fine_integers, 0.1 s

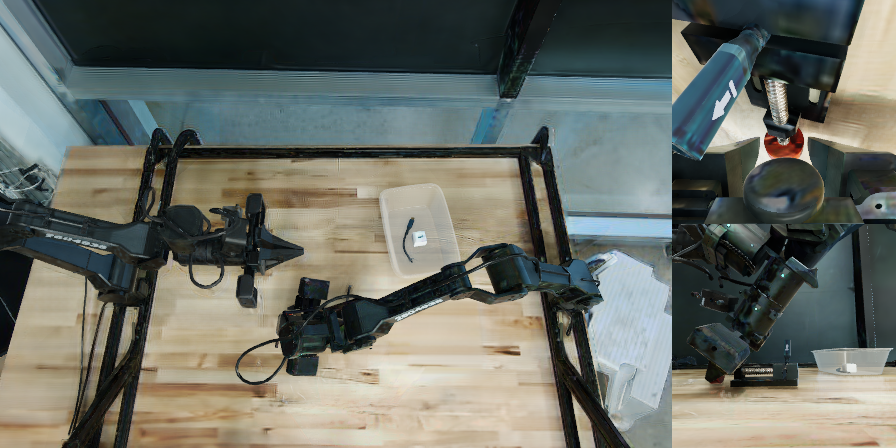R 573 59 26, 60 -32 -73, 13 94 -31, 44. Camera 455 317 1042, 2 -43 -90, -100 -2 -2
57292,5949,2617,306,24393,-4452,4439

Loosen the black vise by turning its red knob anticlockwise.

57282,6090,2558,-275,24263,-5898,2644
